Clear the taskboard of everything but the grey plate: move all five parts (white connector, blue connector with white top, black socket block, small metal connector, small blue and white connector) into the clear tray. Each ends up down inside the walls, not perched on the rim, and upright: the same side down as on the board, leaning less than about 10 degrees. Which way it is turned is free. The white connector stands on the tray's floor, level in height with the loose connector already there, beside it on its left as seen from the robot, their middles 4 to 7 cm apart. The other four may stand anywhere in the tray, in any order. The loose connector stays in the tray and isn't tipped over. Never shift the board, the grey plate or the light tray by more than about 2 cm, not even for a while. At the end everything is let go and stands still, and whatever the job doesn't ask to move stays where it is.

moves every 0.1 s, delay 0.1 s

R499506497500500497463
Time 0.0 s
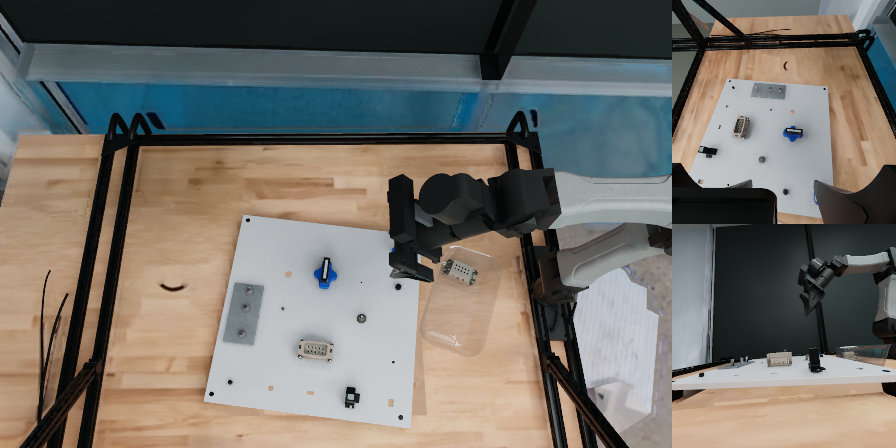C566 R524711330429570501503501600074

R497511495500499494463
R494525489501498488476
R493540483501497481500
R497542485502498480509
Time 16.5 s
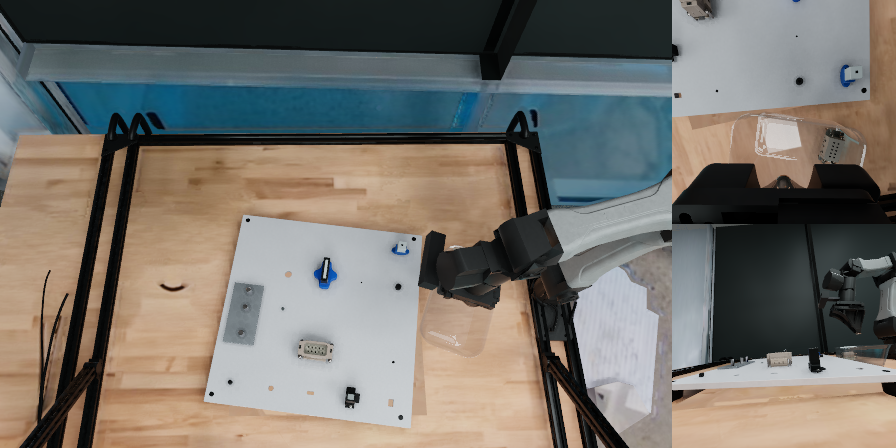C566 R564738317478597502524503597014

R520495503502505498490
R517496503502504498490
R514496504502504498490
R512496504503503498490
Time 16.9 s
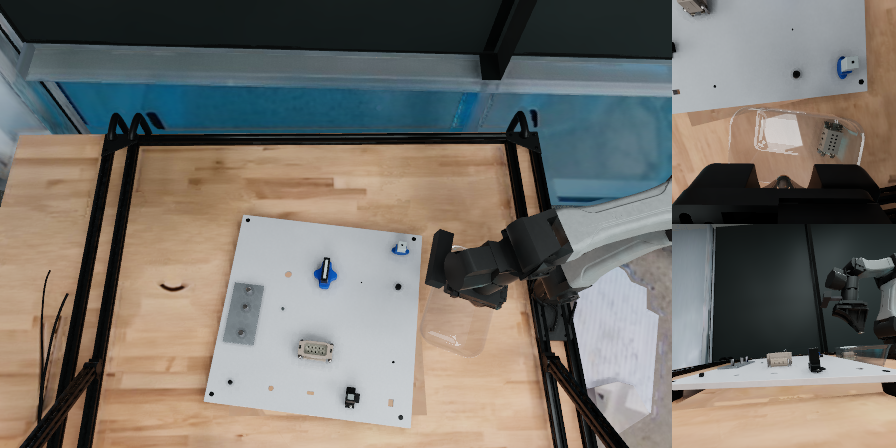C566 R567738317478598502526504597014

R511496504503502498490
R510496504502502499490
R510496503502502499490
R508496503
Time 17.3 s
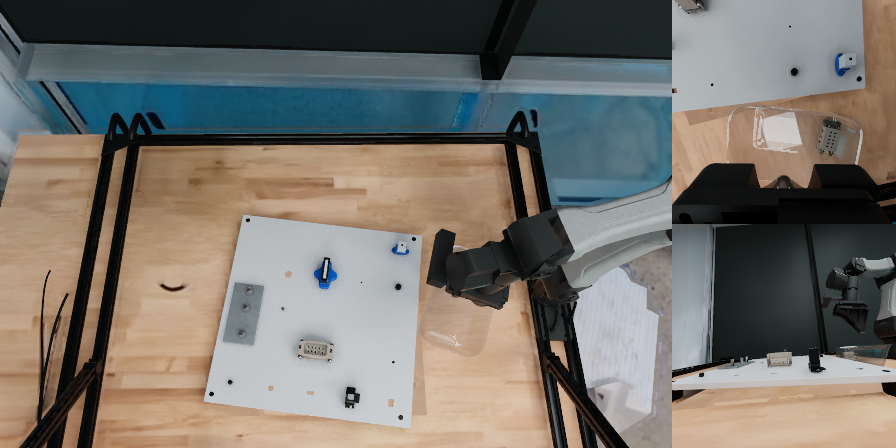C566 R568737317479598503527503596014

R506498502
R503499501
hold
hold
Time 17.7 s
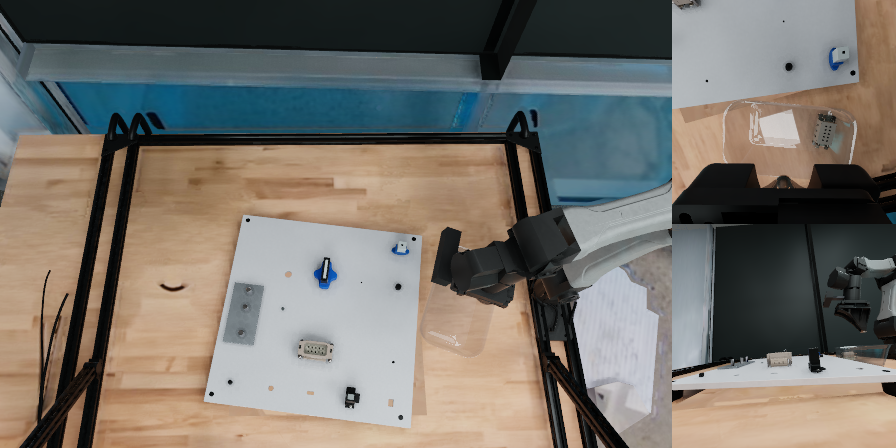C566 R570737318480598505528501596014

R498499500
R498499500
R498499500
R498499500
R498499500
R498499499
R498499499
hold
R494503500500501501490
R489506500
R479514501500504501490
R469522501500505501490
R465531501500506501490
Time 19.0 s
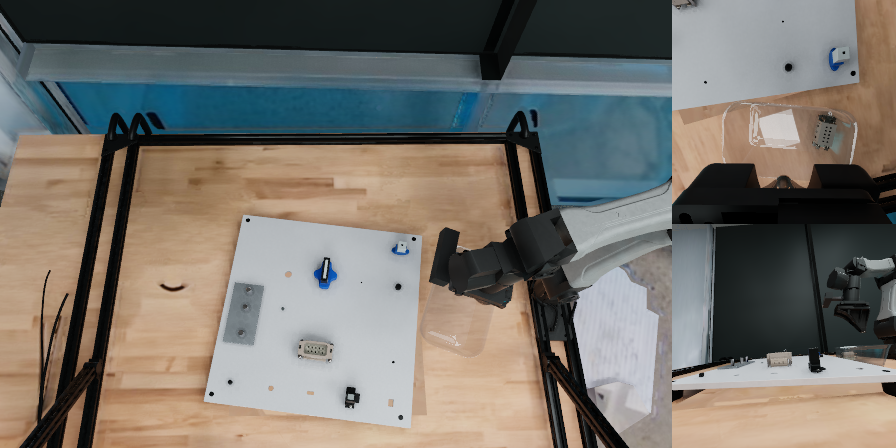C566 R567739318481598506530500595014

R466536501499505502490
R474539500499504503490
R479539500499503504490
R484529499499502504490
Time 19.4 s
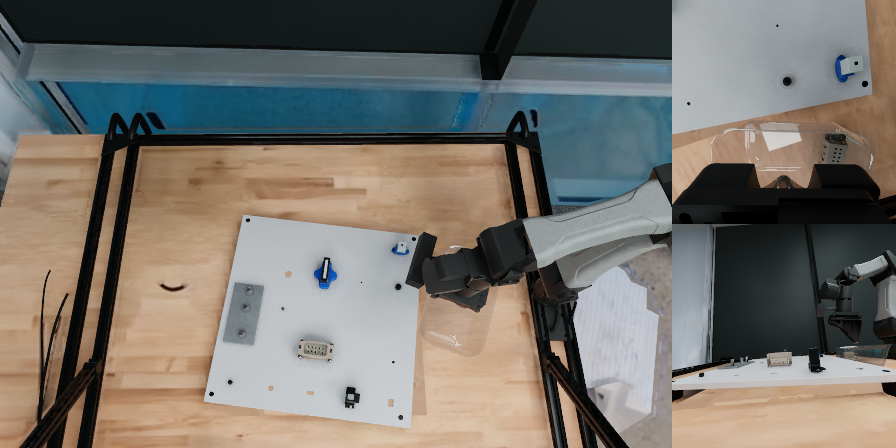C566 R562748319483598507533499594014

R485526499499501504490
R486524499499501504490
R489524500
R492523501
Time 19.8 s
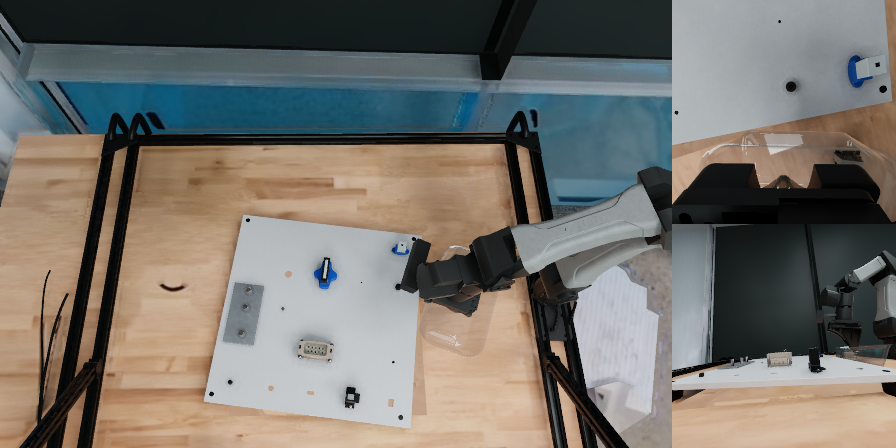C566 R560755318481598506534500594014

R492520501
R492518500
R494516500
R497514500
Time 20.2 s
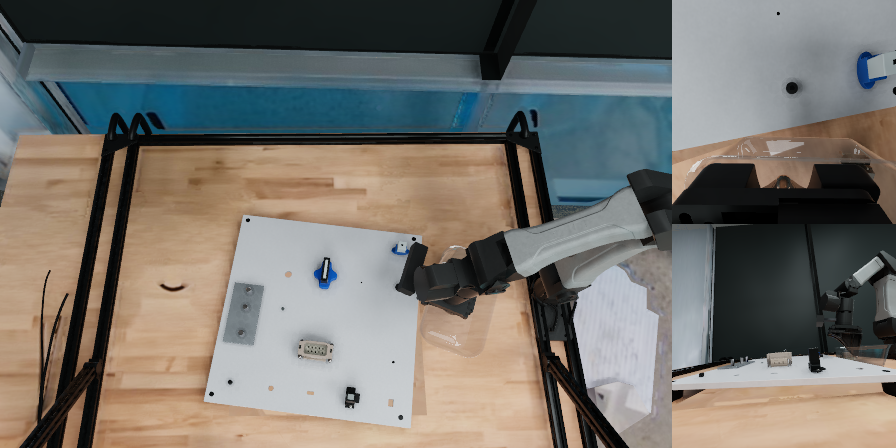C566 R559759318480598506534501594014

R501514499
R503513499500499500490
R502510499
R499507499
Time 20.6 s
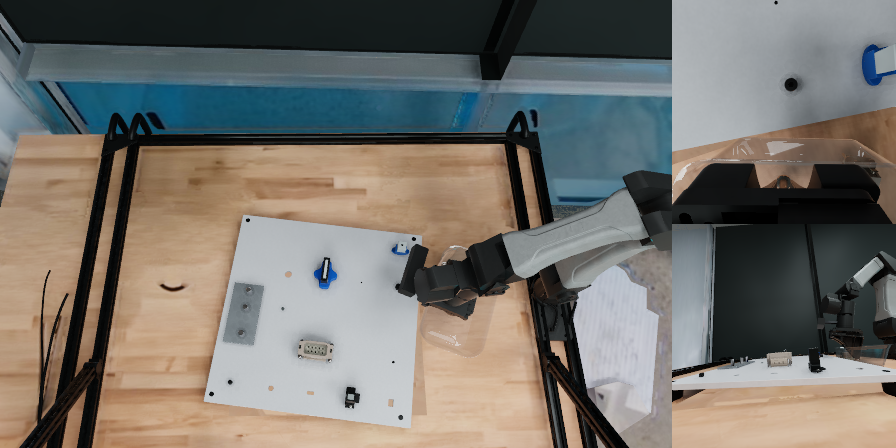C566 R560761319481598506534500594014

R497506499
R497506499
R497506499
R498505499
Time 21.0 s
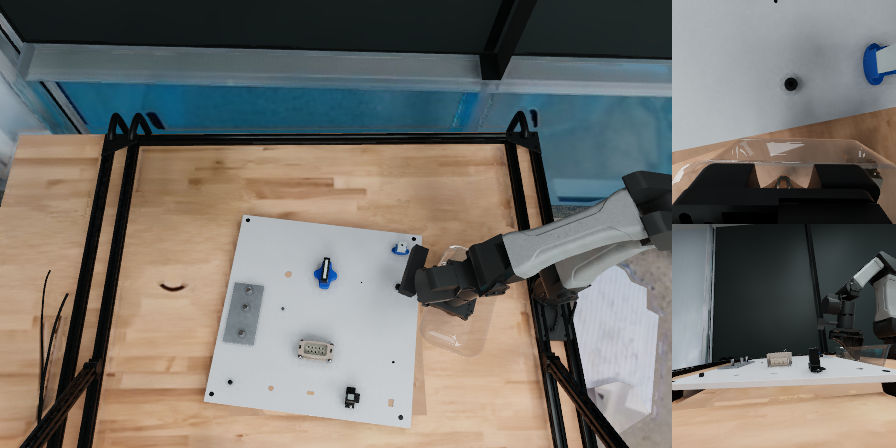C566 R560762319480598506534501594014

R499504499
R500503500
R501502500
hold
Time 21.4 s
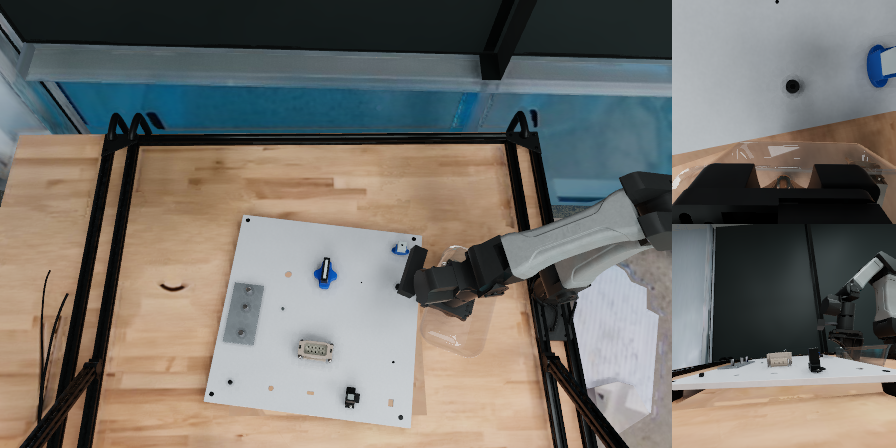C566 R559763318479598506534501594014

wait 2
R501500500500500500514
R501500500500500500511
R501500500500500500510
R500499500500500500495
